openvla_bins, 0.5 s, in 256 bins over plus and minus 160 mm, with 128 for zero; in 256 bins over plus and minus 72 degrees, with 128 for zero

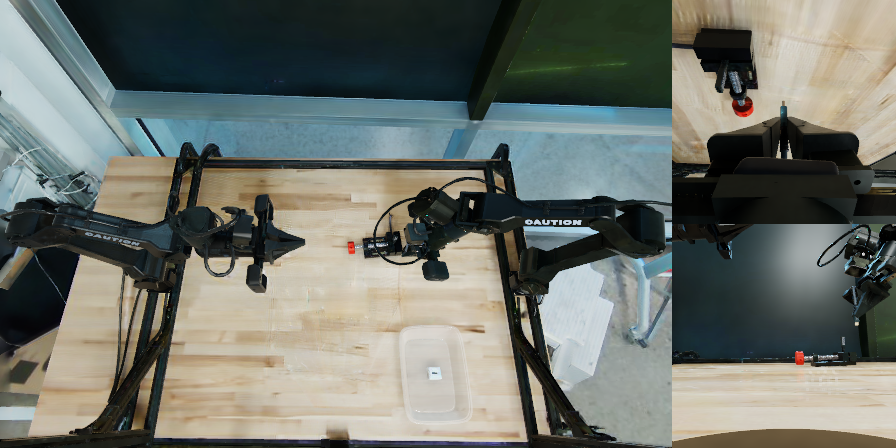R 171 69 972, -54 42 73, 13 90 -42, 6. Camera 1031, 0 -42 -91

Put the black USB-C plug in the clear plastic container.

140 168 109 127 130 131 0
